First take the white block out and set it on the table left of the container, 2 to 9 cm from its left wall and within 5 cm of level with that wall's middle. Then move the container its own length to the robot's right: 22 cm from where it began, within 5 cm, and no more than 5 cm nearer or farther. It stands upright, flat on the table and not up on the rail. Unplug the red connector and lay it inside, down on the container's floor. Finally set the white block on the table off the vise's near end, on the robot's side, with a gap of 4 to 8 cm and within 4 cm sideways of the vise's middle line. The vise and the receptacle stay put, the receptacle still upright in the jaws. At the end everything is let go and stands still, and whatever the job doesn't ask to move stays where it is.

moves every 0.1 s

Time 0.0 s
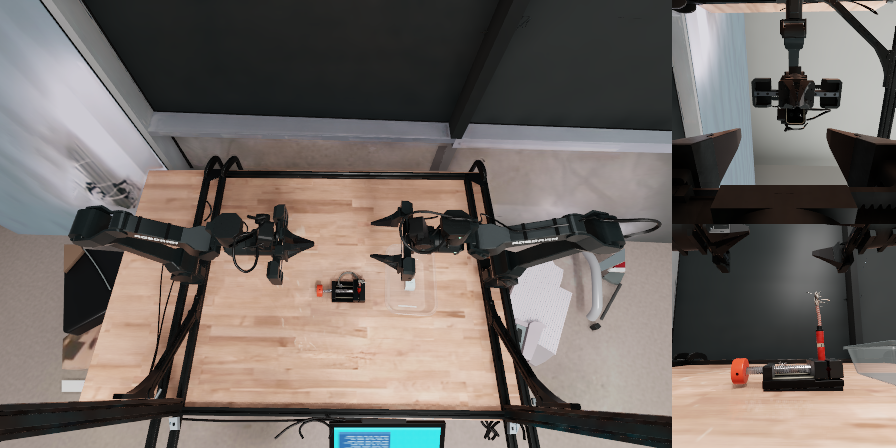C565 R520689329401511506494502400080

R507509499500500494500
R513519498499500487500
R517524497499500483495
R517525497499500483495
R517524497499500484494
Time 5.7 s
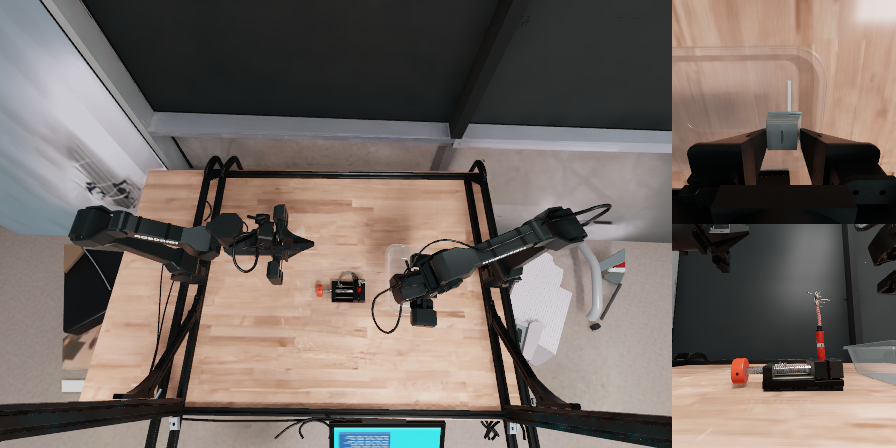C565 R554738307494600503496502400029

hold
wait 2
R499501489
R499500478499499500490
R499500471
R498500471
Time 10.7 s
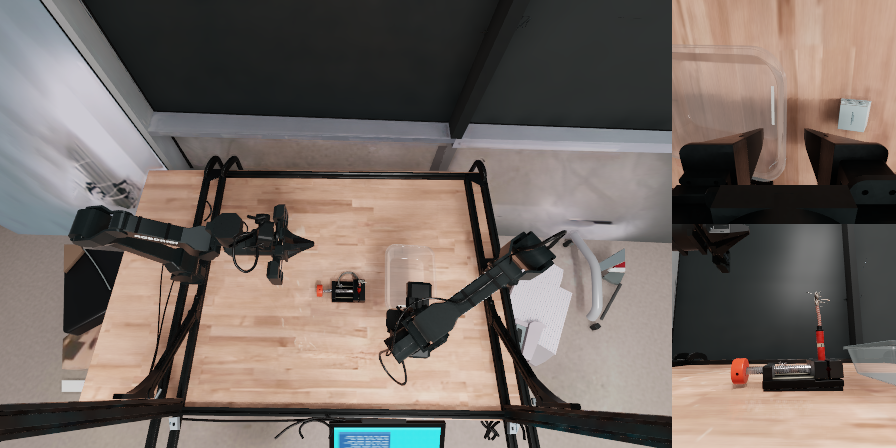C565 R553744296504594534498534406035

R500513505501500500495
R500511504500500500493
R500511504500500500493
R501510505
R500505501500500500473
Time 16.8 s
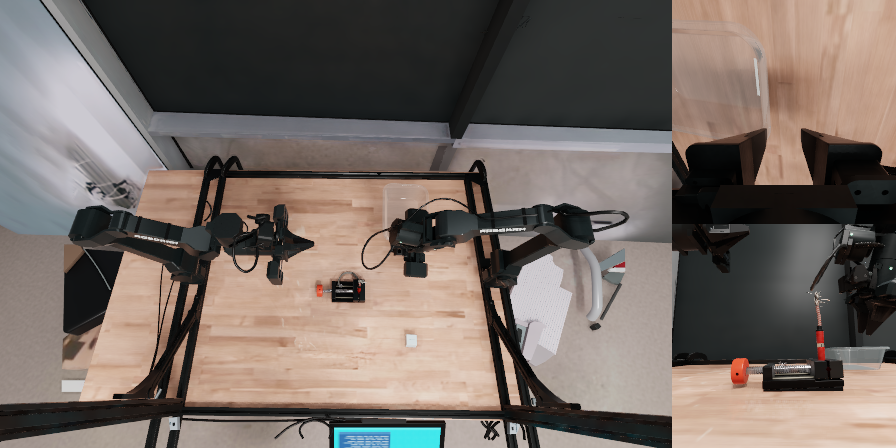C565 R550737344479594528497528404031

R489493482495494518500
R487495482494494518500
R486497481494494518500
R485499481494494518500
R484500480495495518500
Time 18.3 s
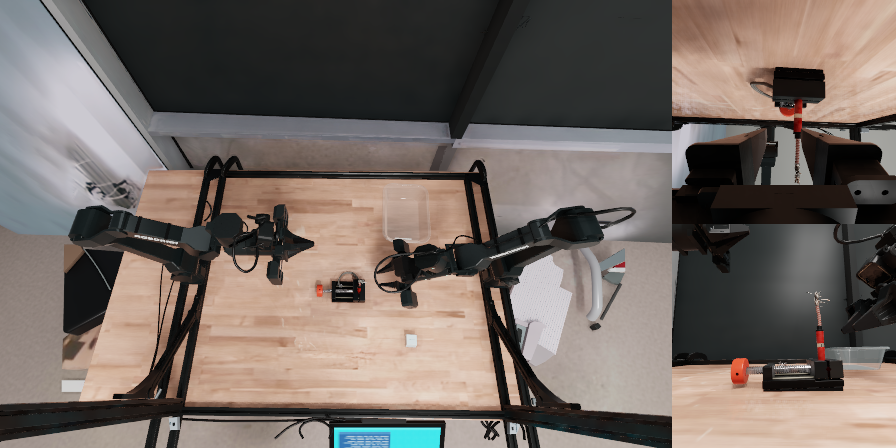C565 R529739320417555497507505400031

R495502495498499505505
R495503494498499505500
R496502494499499504500
R496502496499499504500
R496502496499499504500
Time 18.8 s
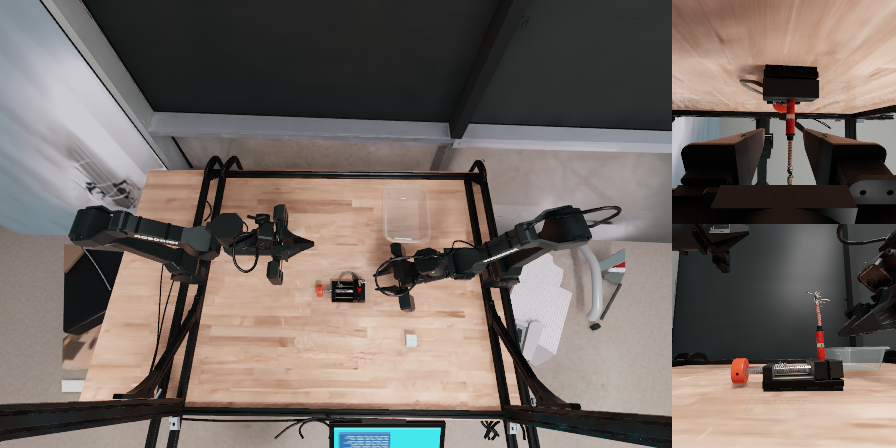C565 R527740317413549494509504400036

R496501495499499504500
R497501496499499503500
R498501498
hold
hold
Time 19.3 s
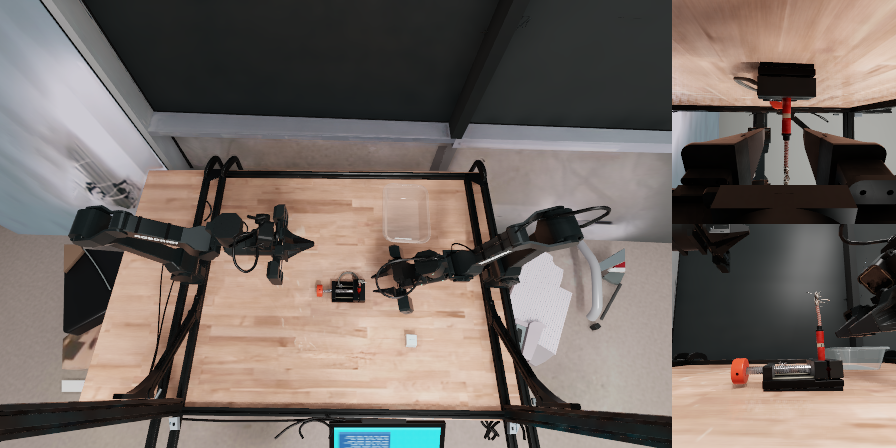C565 R526740316411545493510503401036

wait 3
R492502499
R483504497
R478504497
R477502497
R481501498500499500492
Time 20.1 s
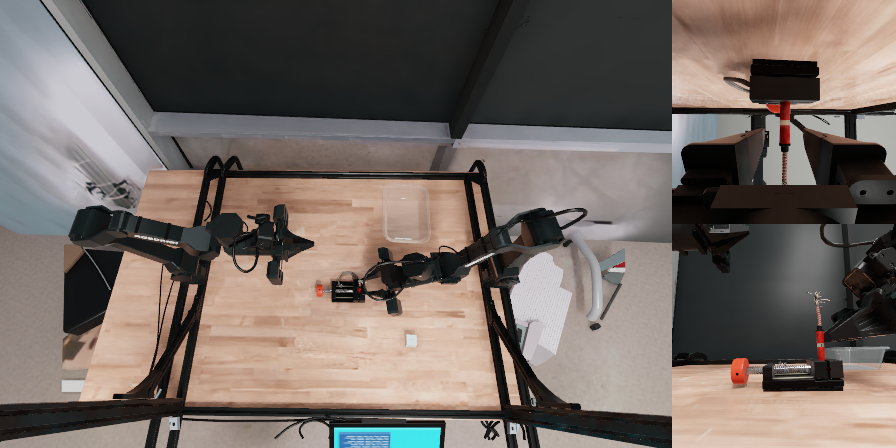C565 R518742315411546492510503401036

R485500498500499500492
R492500500500500500467
R497501500500500500471
R500500500500500500484
R500500500500500500490
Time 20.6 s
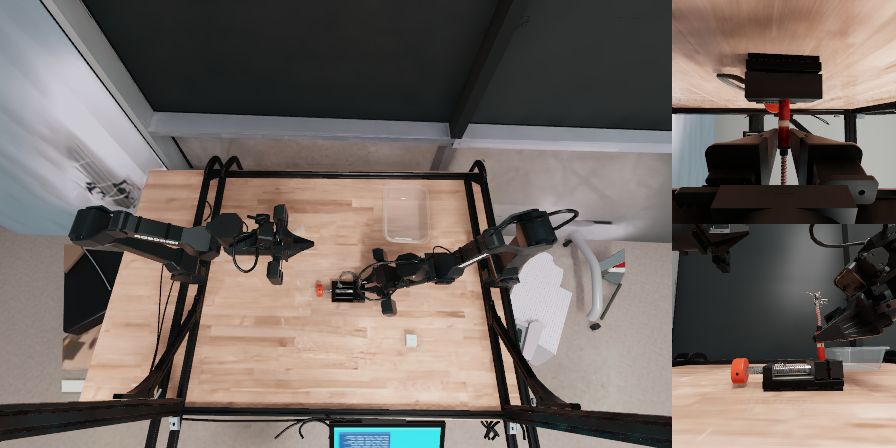C565 R514743314412546491511502401010

R500501500500500500490
R500500500500500500490
R500495500
R500491500
R500487500
R500484500
R500479500
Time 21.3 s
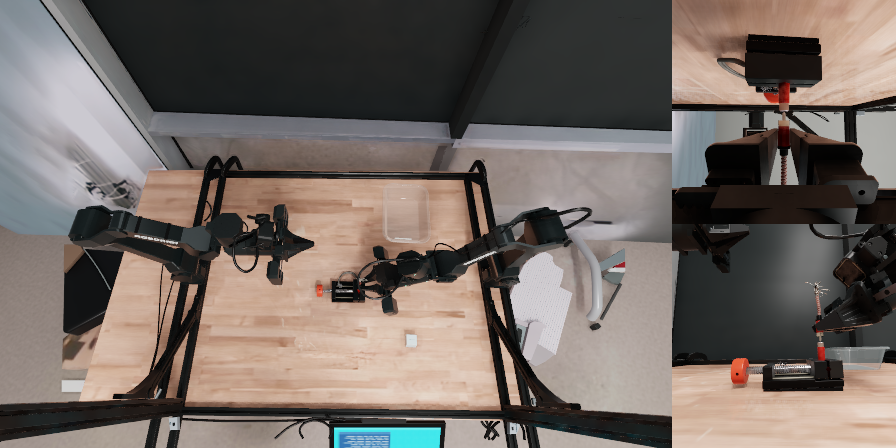C565 R515738314412546491511502401010

R500475500
R500484500
R500495501
hold
hold
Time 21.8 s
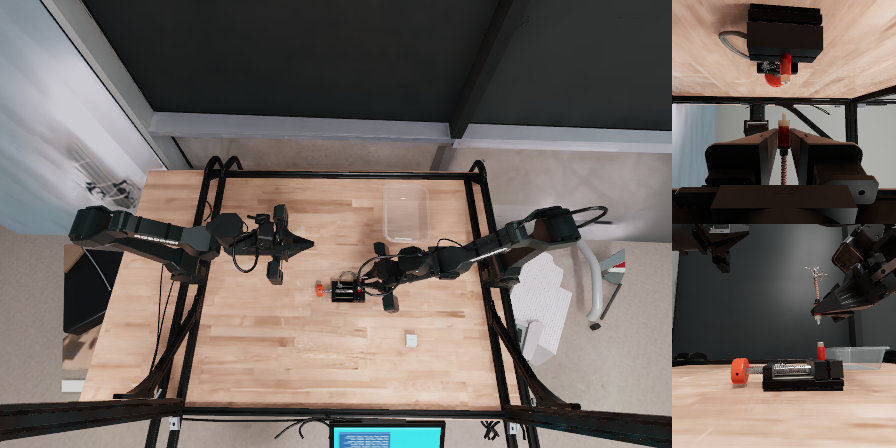C565 R514732314412546492511502401010

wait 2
R506500510504496496490
R512501519508492491490
R515500524510490489490
R516501524510490489490
R516500525510490489490
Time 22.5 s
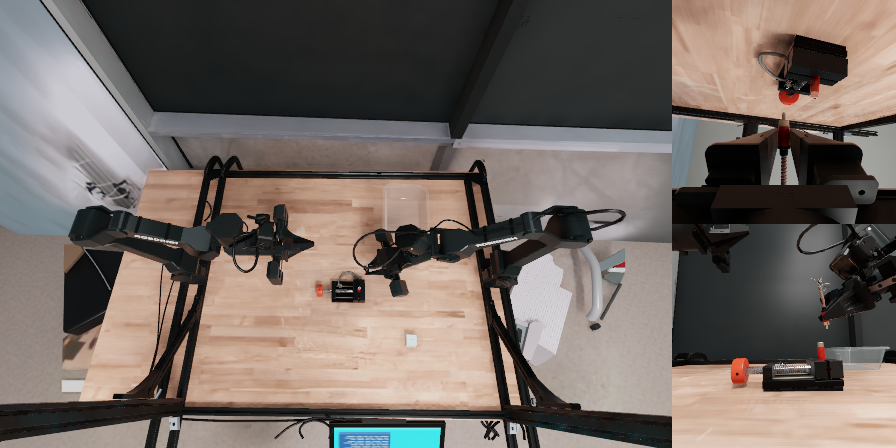C565 R520733323420559487523511403010

R515500526510489489490
R516501525510489488490
R516501524510489489490
R516501525510490489490
R516501525510490489490
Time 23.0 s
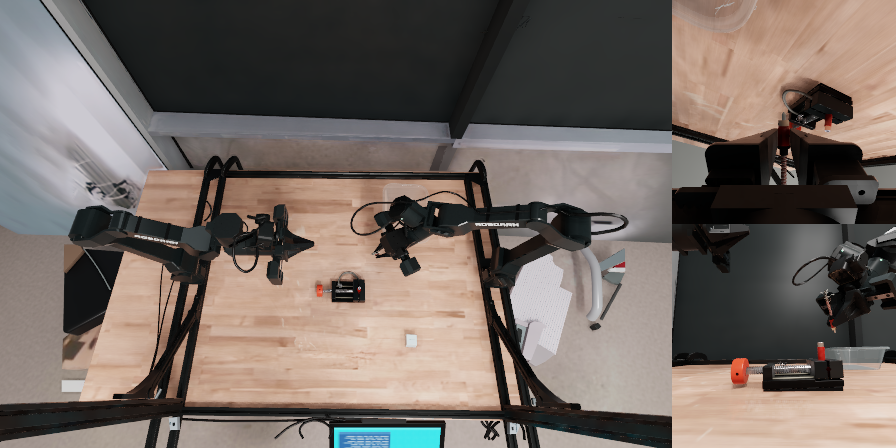C565 R528733337438577485546521414010

R515500526510489488490
R515501526510489488490
R516501525510489489490
R516501526511490489490
R516501525511490488490
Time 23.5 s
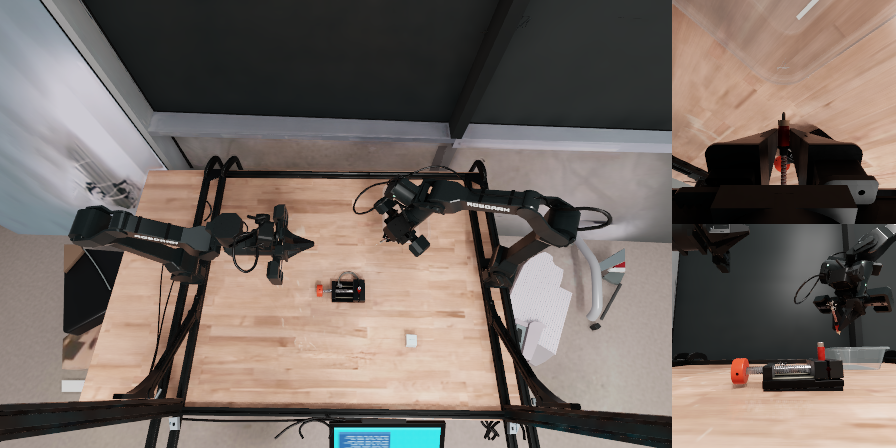C565 R536734350457590490566523428010

R516501526510489488490
R516501526510489488490
R516501526510489489490
R516501526511490489490
R516501526510490488490
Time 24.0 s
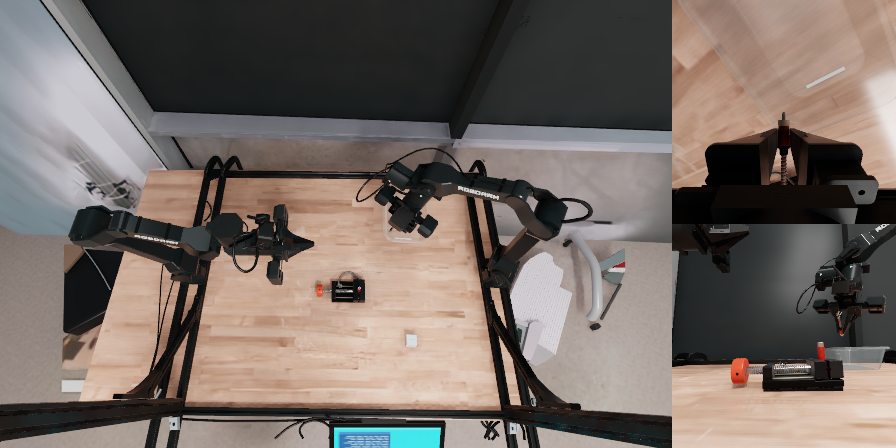C565 R543735361475597499581520445010

R516501526510490488490
R516501526510489489490
R515505526510489489490
R515508526510490489490
R514512524509491490490
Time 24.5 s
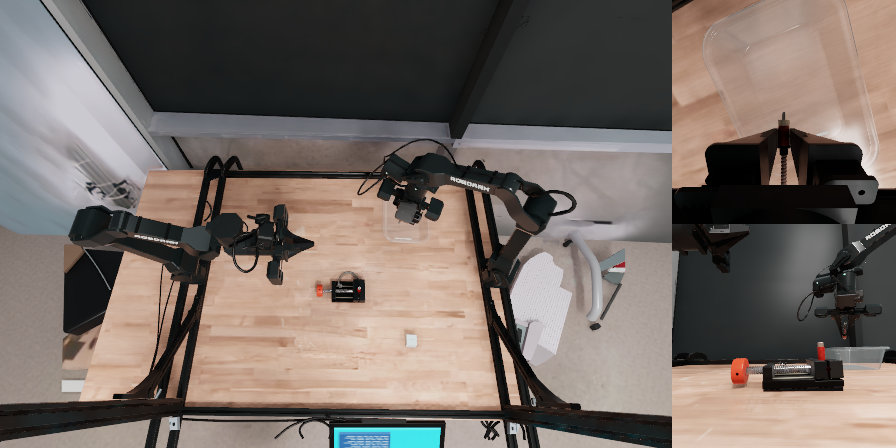C565 R551737375495599514593510465010

R513516521508492490490
R510521517507493492490
R508525514506495494490
R505525510503497496490
R503522505502498498490
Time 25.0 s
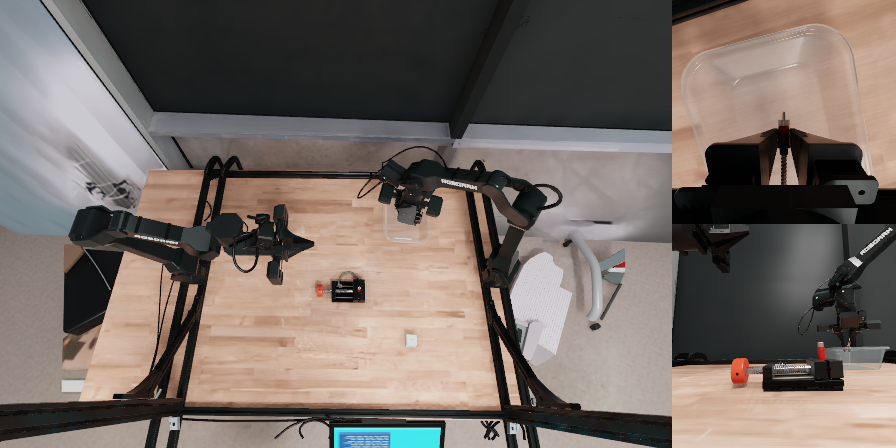C565 R556748382503597523597503475010

R501518503
R501511502
R501508501
R500508500
R500509500
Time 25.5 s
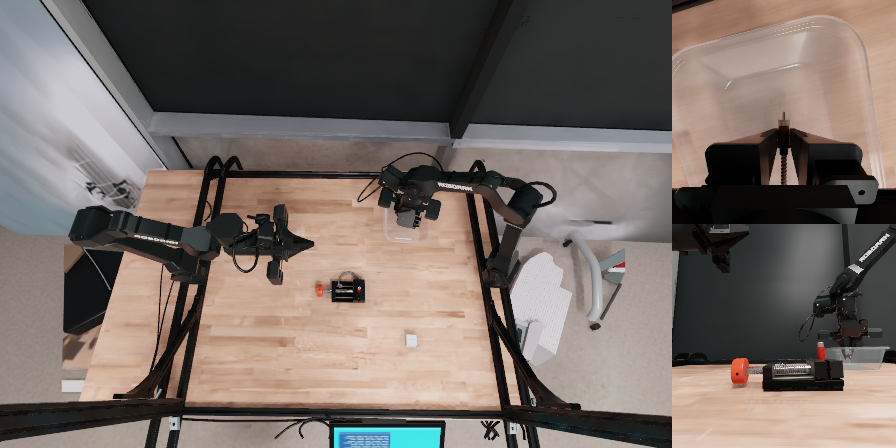C565 R556754383503597524597503476010

R500508501
R500507500
R500506500
R500506500
R500506500
